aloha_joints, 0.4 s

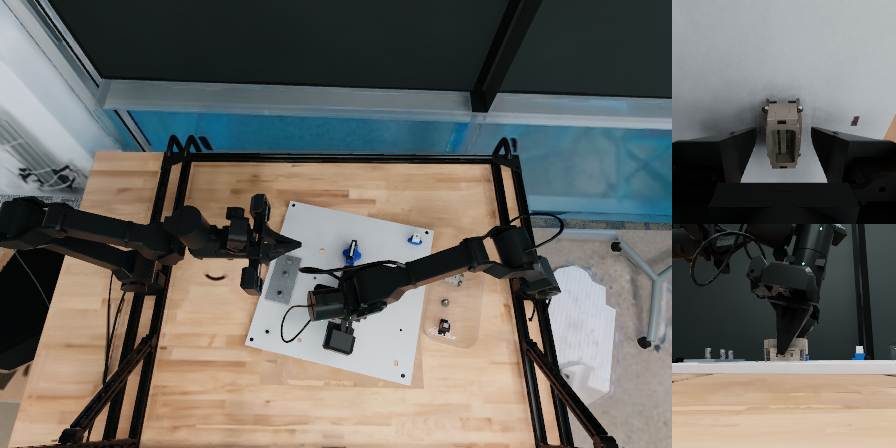R joints 13 123 95 -48 6 25, 457 83 51, 26 -6 -96, 22 97 0, 53. Camera 456 307 1022, 1 -42 -91, -100 -2 0
[0.220, 2.148, 1.660, -0.845, 0.110, 0.433, 0.66]

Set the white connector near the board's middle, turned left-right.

[0.220, 2.148, 1.661, -0.845, 0.110, 0.433, 0.00]
